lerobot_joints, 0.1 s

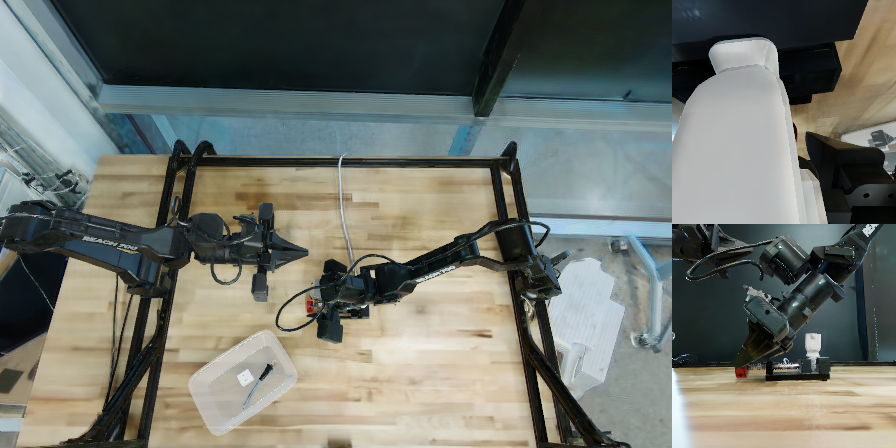R joints 7 123 73 4 5 11, 531 52 29, 69 0 -72, 7 99 8, 45. Camera 478 305 1039, 0 -42 -91, -100 -1 0
{"j1.pos": 7.1, "j2.pos": 123.4, "j3.pos": 73.4, "j4.pos": 3.7, "j5.pos": 4.9, "j6.pos": 11.1, "grip.pos": 56}

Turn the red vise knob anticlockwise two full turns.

{"j1.pos": 7.4, "j2.pos": 123.5, "j3.pos": 73.7, "j4.pos": 3.1, "j5.pos": 5.4, "j6.pos": -14.5, "grip.pos": 48}
